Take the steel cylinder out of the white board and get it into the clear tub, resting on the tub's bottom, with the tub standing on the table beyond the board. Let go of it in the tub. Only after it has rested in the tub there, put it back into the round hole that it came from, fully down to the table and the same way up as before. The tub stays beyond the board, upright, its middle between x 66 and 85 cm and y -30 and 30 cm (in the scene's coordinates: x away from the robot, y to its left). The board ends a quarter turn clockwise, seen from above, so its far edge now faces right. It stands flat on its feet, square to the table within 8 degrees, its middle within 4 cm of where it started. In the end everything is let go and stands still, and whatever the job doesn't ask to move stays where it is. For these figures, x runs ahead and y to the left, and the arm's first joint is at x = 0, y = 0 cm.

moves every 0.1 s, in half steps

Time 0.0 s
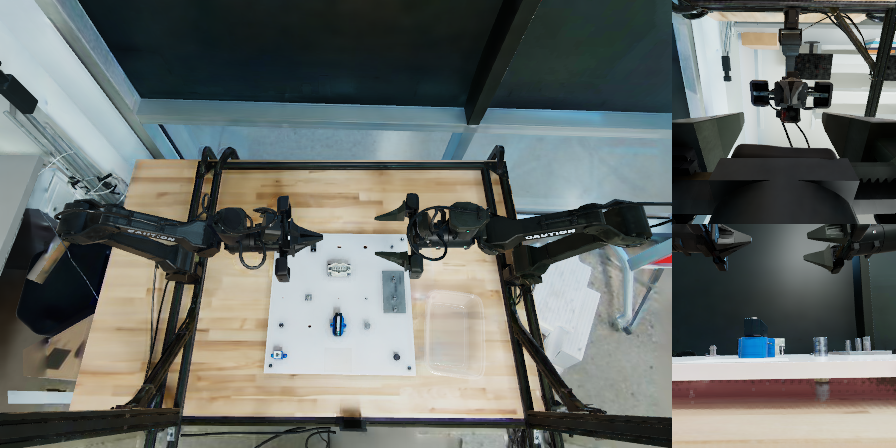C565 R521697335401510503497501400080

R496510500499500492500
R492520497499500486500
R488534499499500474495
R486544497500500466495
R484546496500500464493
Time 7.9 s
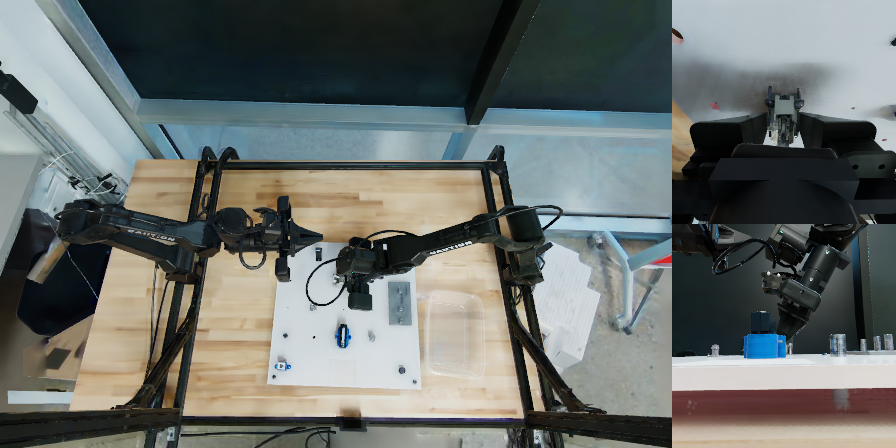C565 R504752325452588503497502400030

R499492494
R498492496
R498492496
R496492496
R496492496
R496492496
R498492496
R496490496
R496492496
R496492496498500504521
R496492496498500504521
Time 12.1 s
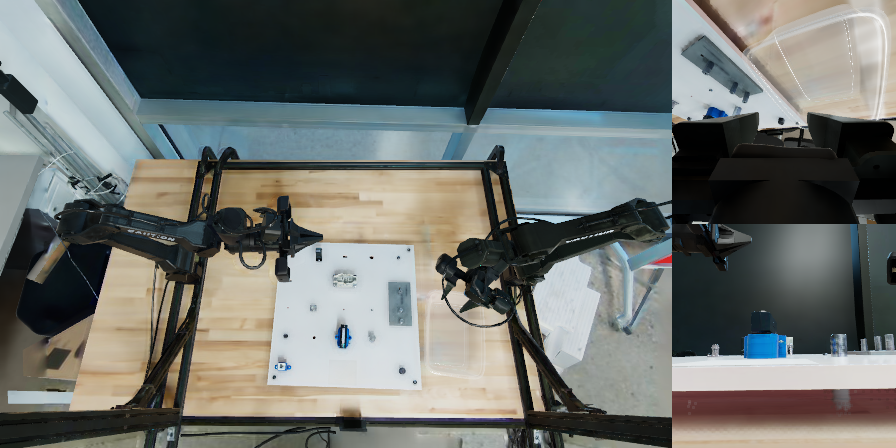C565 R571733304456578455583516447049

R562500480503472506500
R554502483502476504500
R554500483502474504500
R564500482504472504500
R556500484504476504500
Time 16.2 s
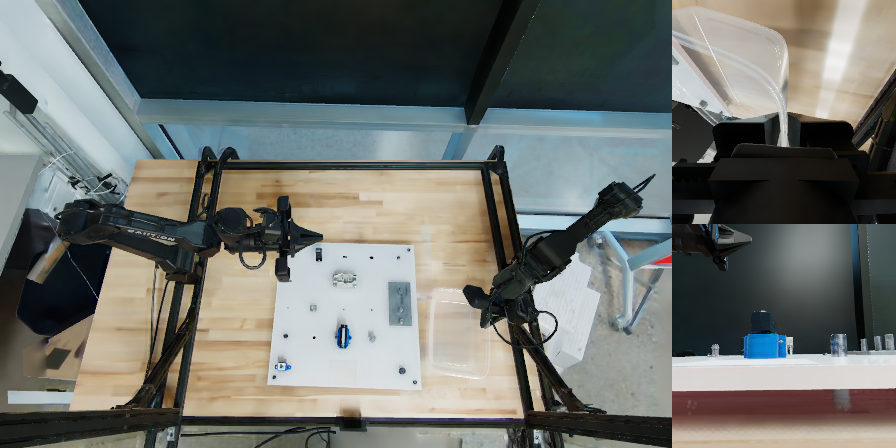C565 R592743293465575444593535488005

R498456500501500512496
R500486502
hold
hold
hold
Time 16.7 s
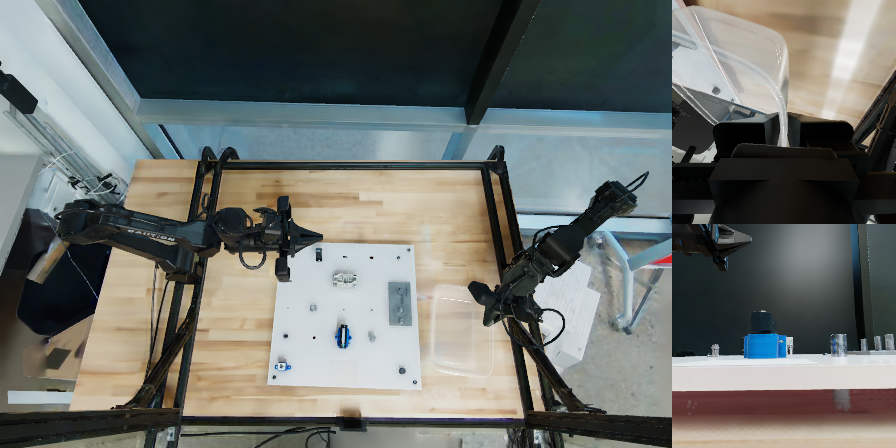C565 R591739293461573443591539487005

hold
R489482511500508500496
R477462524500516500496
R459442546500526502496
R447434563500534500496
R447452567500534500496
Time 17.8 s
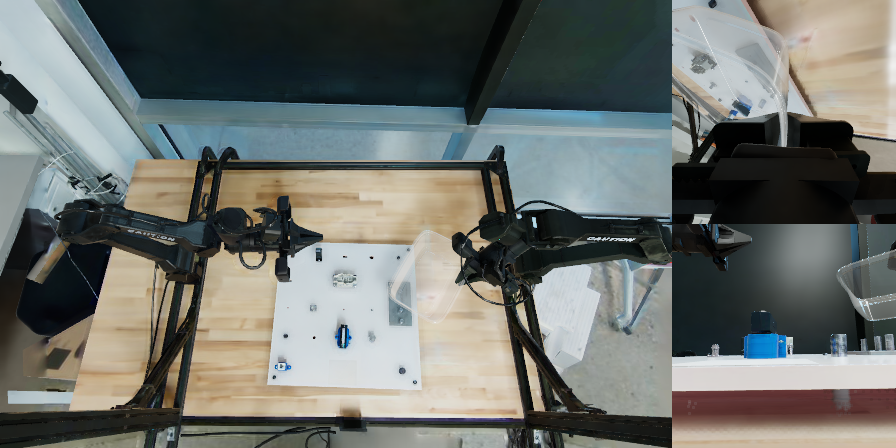C565 R572725317440573466577539449005

R456498556500528500496
R454498558500528500496
R454498554500526500496
R456498556500526500496
R454498558500528500496
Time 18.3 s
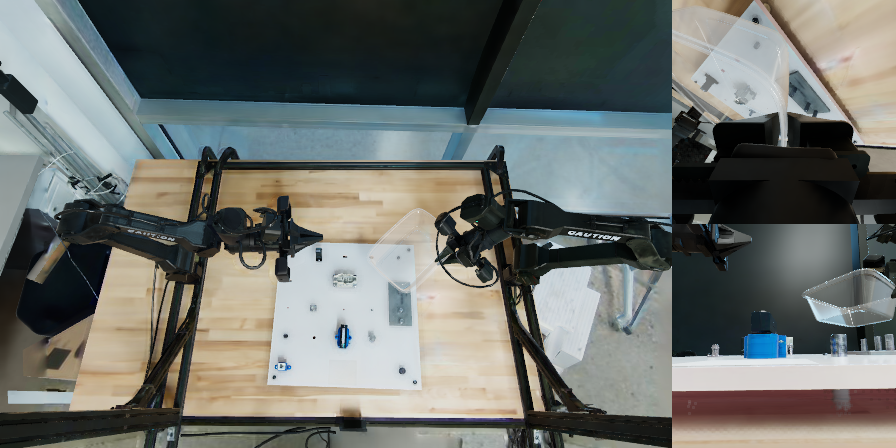C565 R561726331436574480564538433005

R454498558500528500496
R452500555500526500496
R450502557500526500496
R448502559500526500496
R466500539500516500496
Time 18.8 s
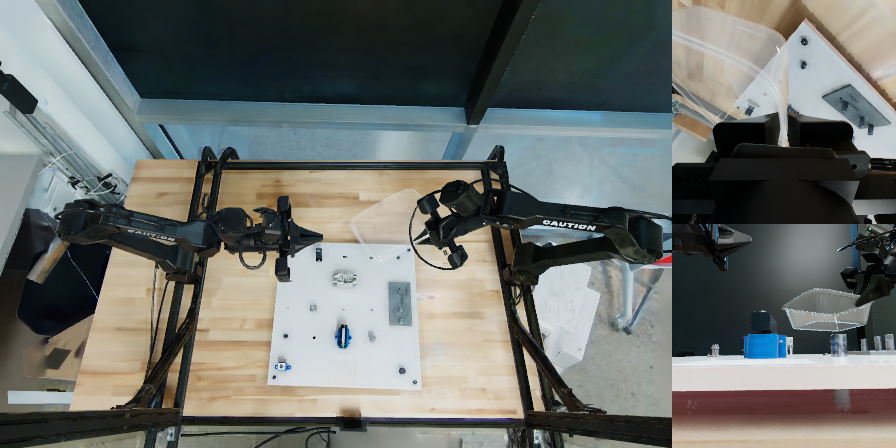C565 R549727344433574495547537420005

R464502537500516502496
R457506546500520500496
R446504553500524500496
R464502537500516500496
R462504536500514500496
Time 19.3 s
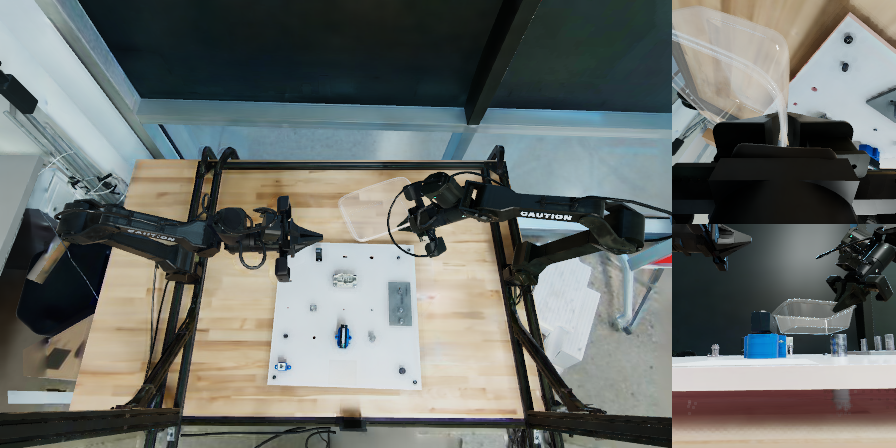C565 R539728354434575505535537414005

R453508543500518500496
R444508553500520502496
R462506536500516500496
R460506534500514500496
R452508541500516500496
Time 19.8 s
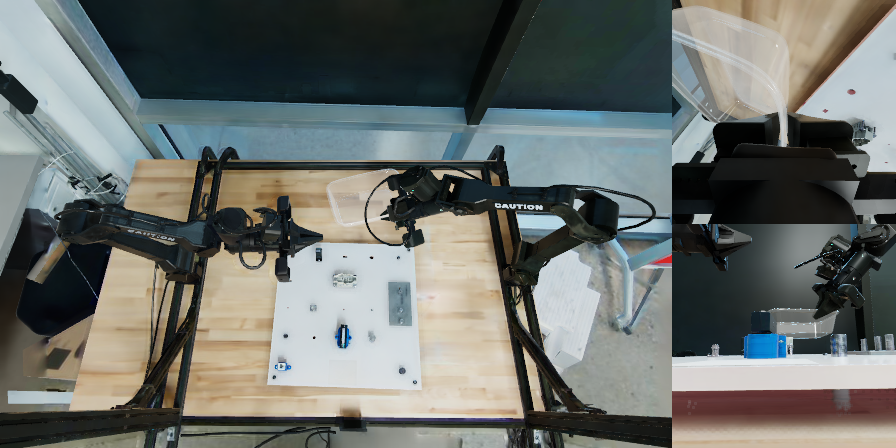C565 R528730364435575514523537410005

R445512551500518500496
R460508534500514500496
R459508530500512500496
R448510535500514500496
R437512542500514500496
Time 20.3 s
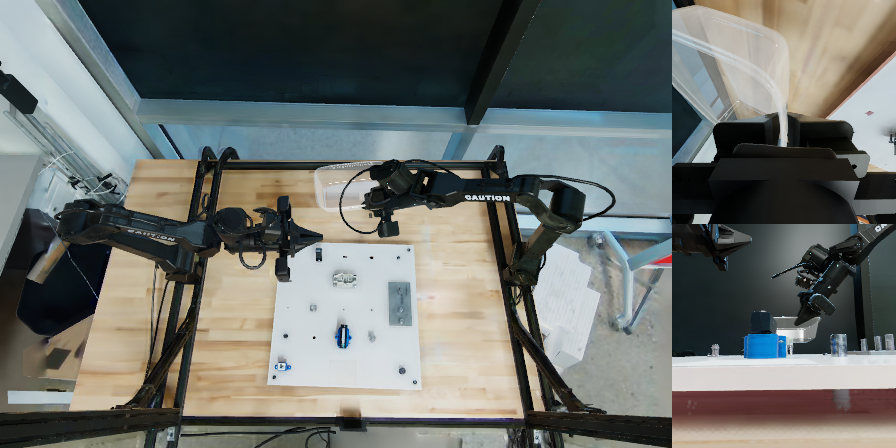C565 R516733374438575523511537408005

R457508530500510500496
R455510524498508500496
R443512524498508500496
R431512529498508500496
R454508519
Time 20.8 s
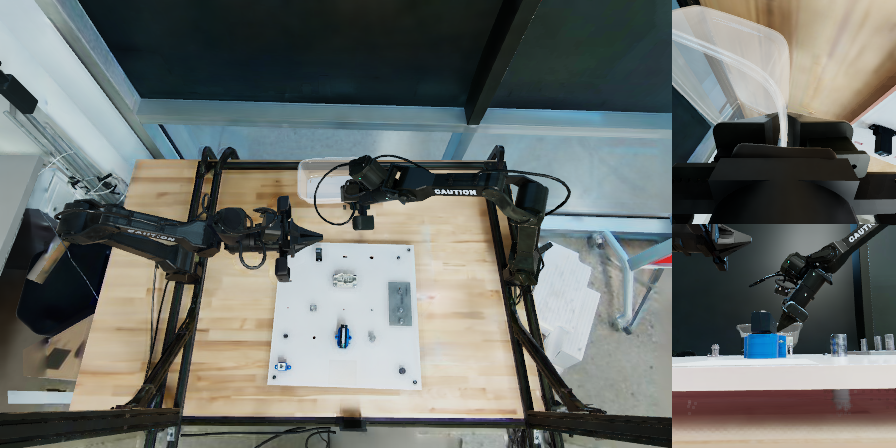C565 R502737380440576526505536407005

R453510509498502500496
R439512504496498502496
R425514502496496502496
R450508501
R450512497496498500496
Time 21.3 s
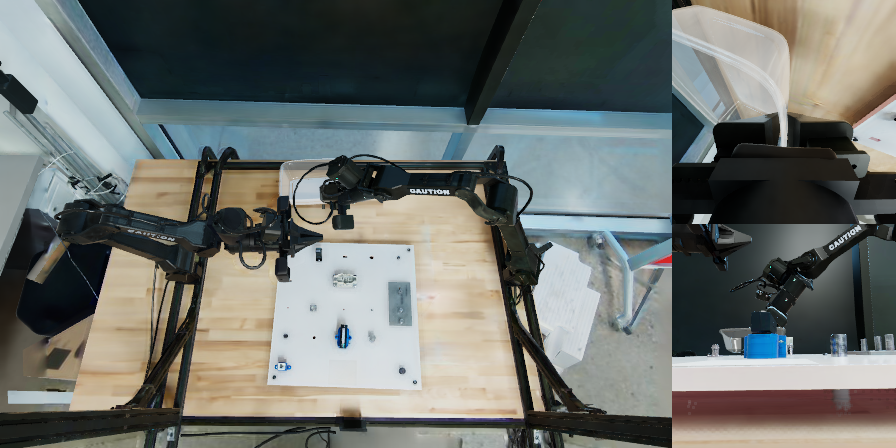C565 R489740381439576523507534406005

R440518496496496498496
R426518492496494500496
R454512493
R458516494
R452522497
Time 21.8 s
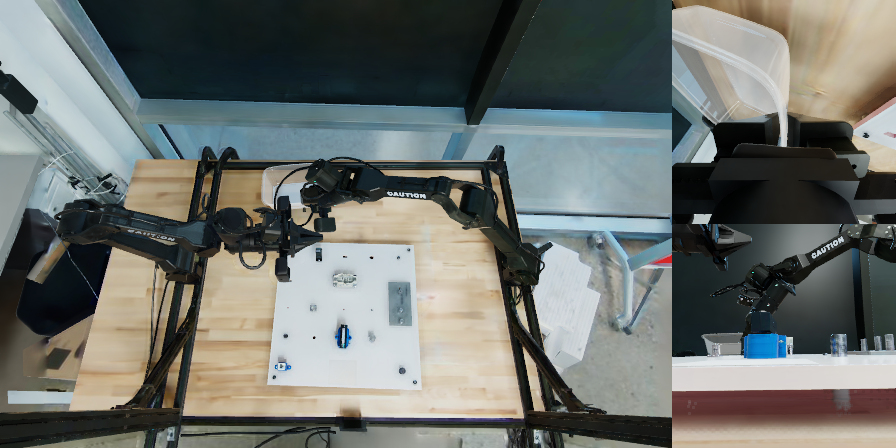C565 R477744380439577520509532406005

R448524493
R462518494498498500496
R474516497
R480518502
R484520498
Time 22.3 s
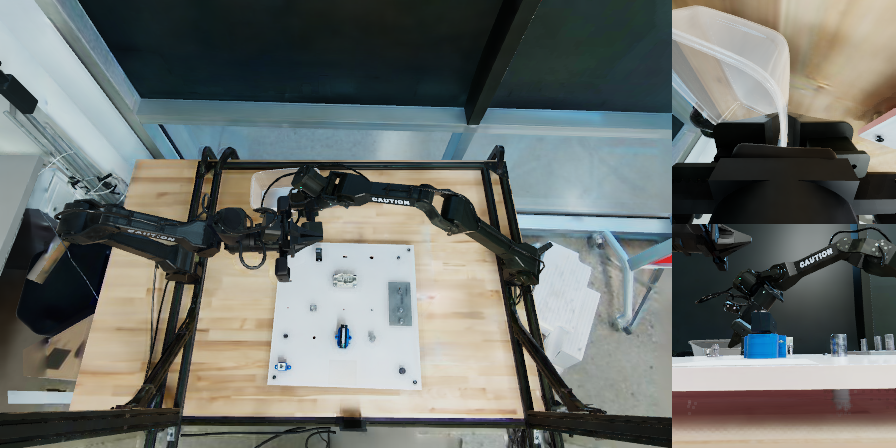C565 R467749379438576519510532406005

R488518499
R490518499
R492518499
R494518499
R494518499
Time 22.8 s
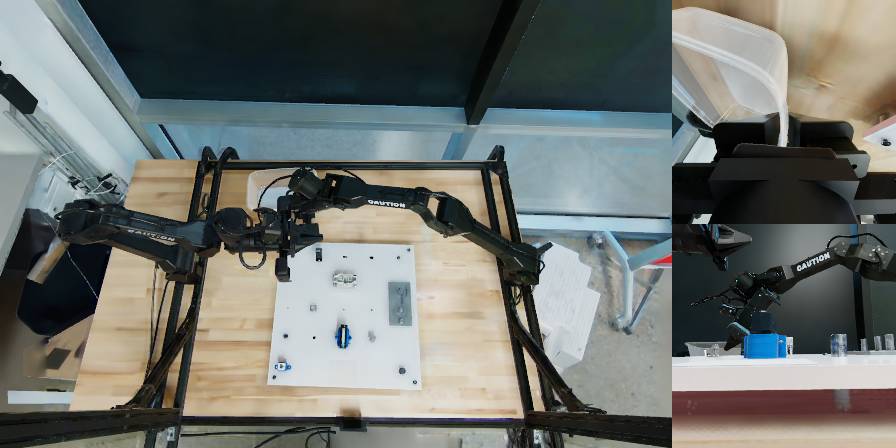C565 R465751379438576520510532406005

R494520499
R498518498500500498496
R500512498
R502512498
R502510500
R502510500
R502510500
R502510500
R502510500
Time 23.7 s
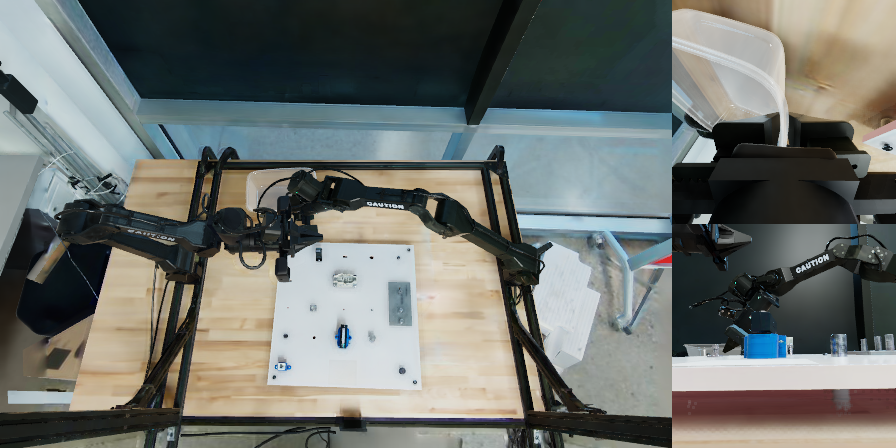C565 R464752379437575520510533406006

R502508500
R500506498
R502506500
R502504500
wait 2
R502504500498502500517
R500502500498502500517
R500500498500500500514
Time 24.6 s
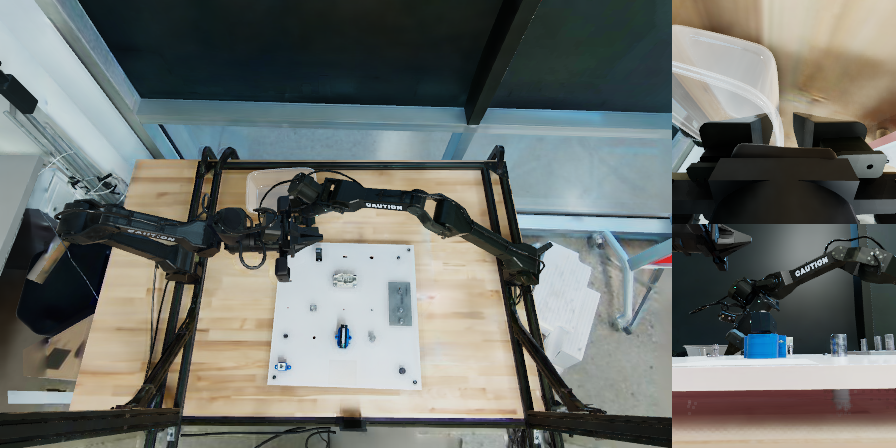C565 R465756378439577519510531405021

R496488500
R496488500
R496488500
R496488500
R505472494
R513456489
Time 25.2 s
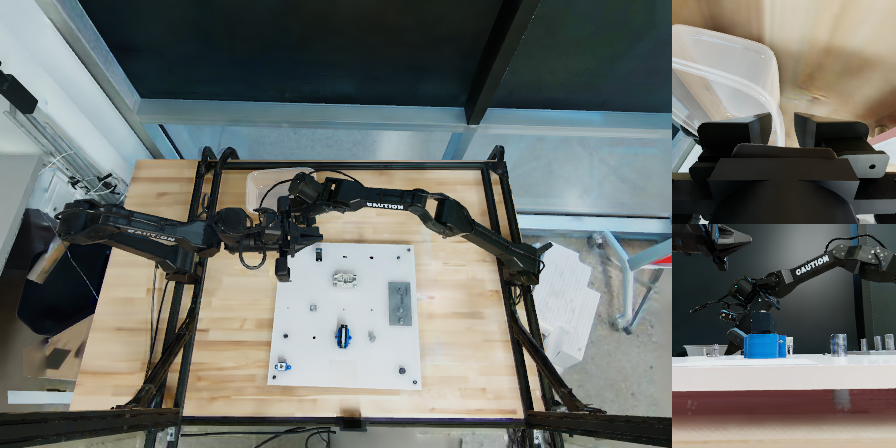C565 R466754378439577519510531405022

R528430483
R537412476
R549432471493504505505
R558460468487506509505
R562478466483508508500
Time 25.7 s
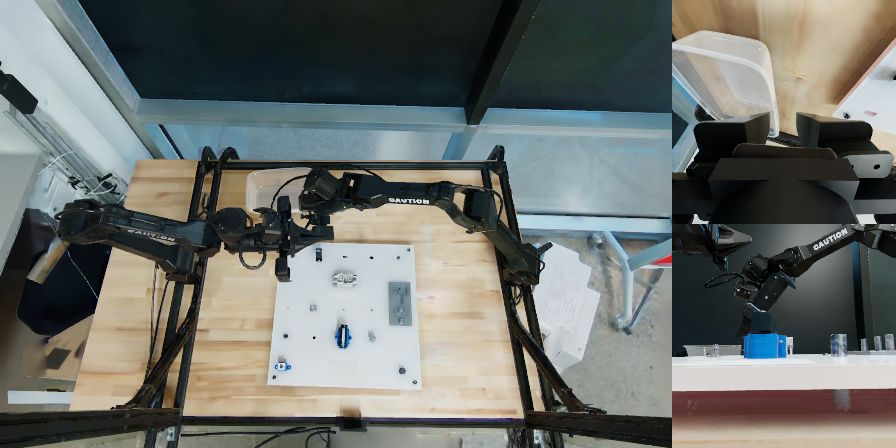C565 R478741371438576517506526404026

R536480480489504507500
R536480480491504507506
R551482473487508509506
R564482466483508510500
R540484478489506507500
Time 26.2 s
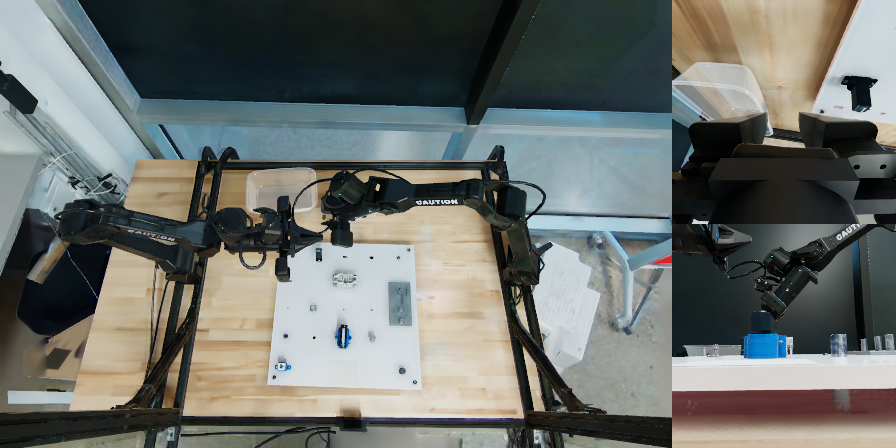C565 R490738365435575512499514401032

R537486472491504507505
R544484460489504507505
R555486451485504509500
R535486469489502507500
R528490465493498505500
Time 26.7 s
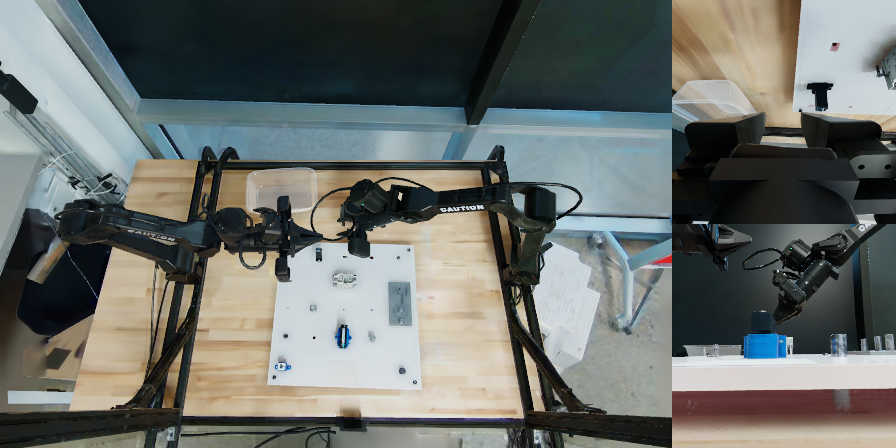C565 R501736357432573507495505400036

R531488449493496505500
R539488436493496505500
R524490458495498506500
R518492458498494504500
R522490444498492504500
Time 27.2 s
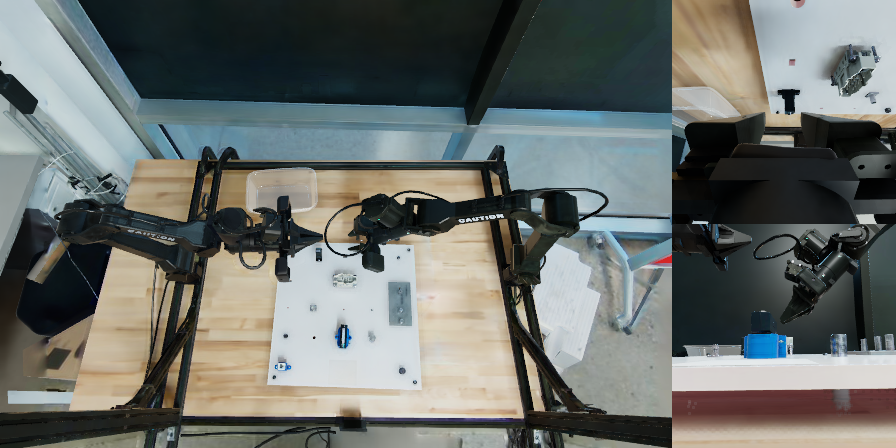C565 R508735344430572501499501400036

R526490428496490504500
R515492453498494504500
R511492455500492504500
R512494441502488502500
R514494425500484502500
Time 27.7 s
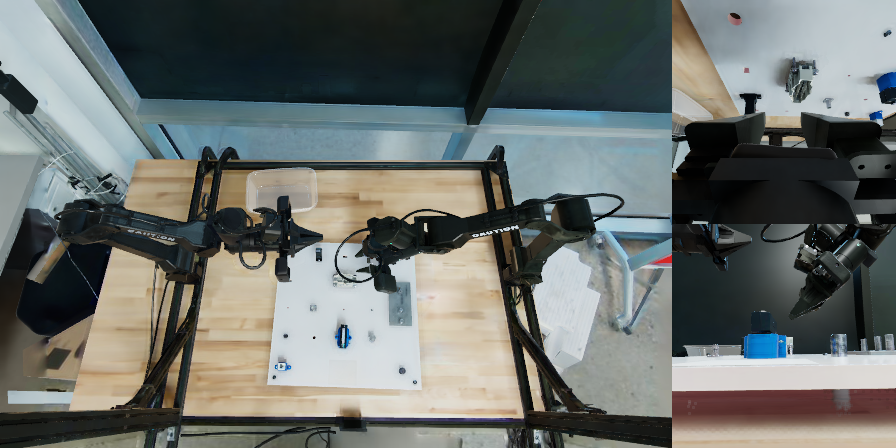C565 R513735329430571494508499400036

R507494450500492502500
R509494453500492504500
R510494441500490504500
R514494425500484504500
R509492451500490502500
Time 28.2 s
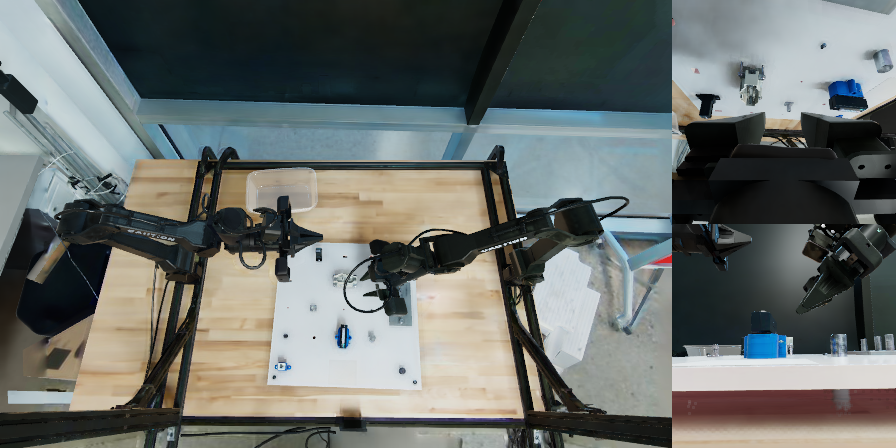C565 R516736314431571486518499402036

R509494453500492502500
R508492439500490504500
R514494423500486502500
R509494451500490502500
R507498452500492504500
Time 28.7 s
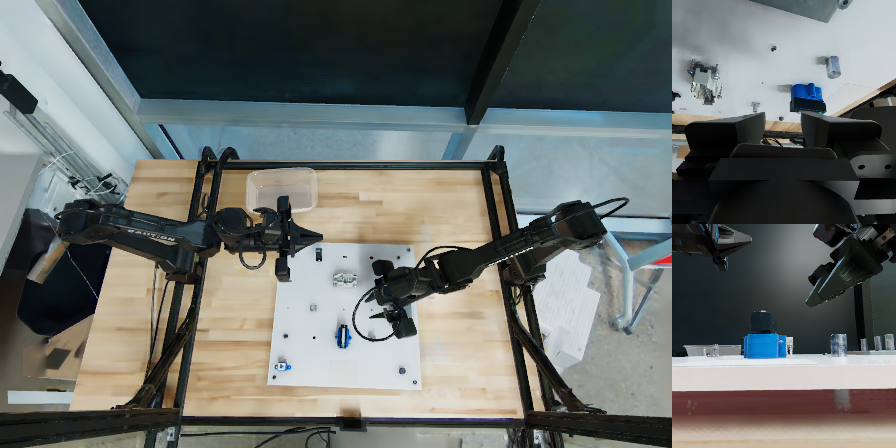C565 R519736301432571481526499404036

R508504443500490504500
R511506437500488502500
R507502454500492502500
R501508472
R498516478
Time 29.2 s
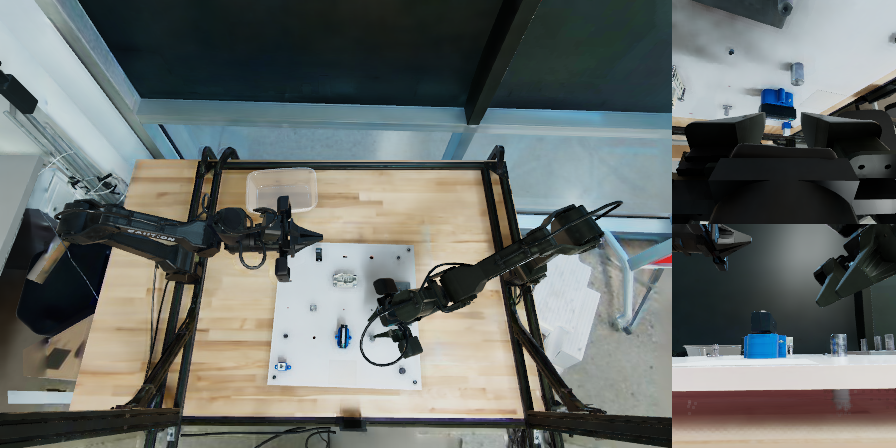C565 R521740290433571477532499405036

R498518482
R497514486
R497506488
R499504490
R499504492
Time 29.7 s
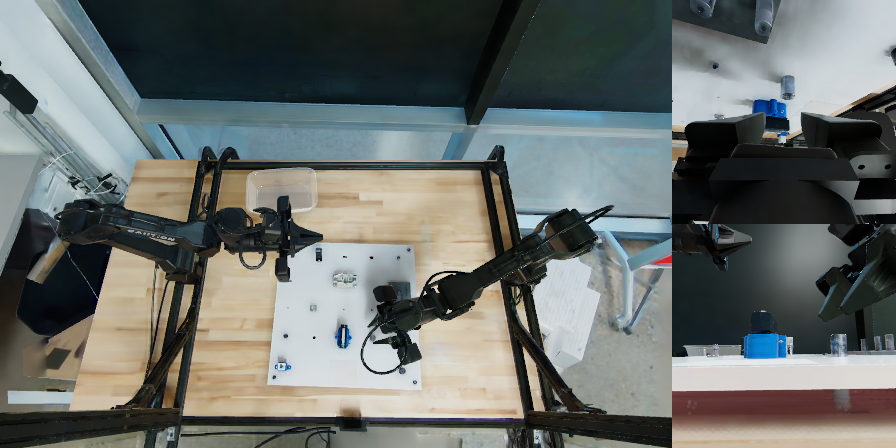C565 R521744287433571477532499405036

R497502492
R499504492
R499504490
R499500492
R496494498
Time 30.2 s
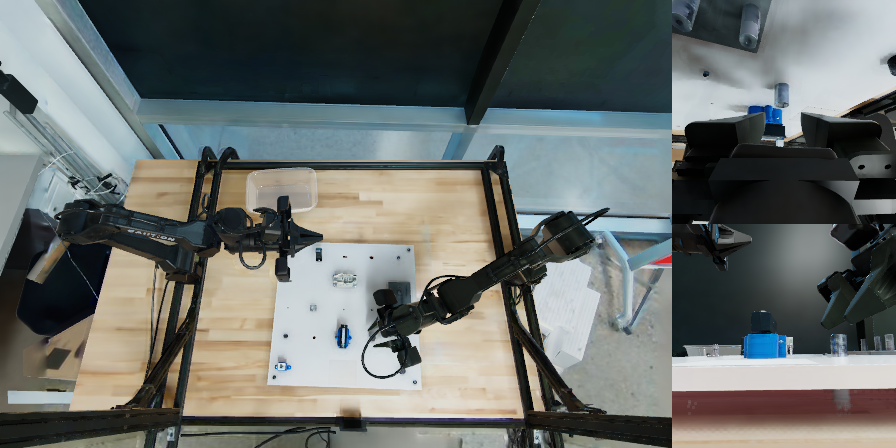C565 R521747286433571477532500405036

R498494500
R498494500
R496492498
R496492498
R496490498
R498492498
R498492498
R498494498
R496490498
R496490500
R496492498
R496490496
R496490496
R496490498
R496492500
R498492498
R498492498
R498492498
R498492500
R496492500
R496492498
R496490498
R498492498
R498492498
R496492498
R496490498
R496490498
R498492498
R498492498
R498496498
R496500500
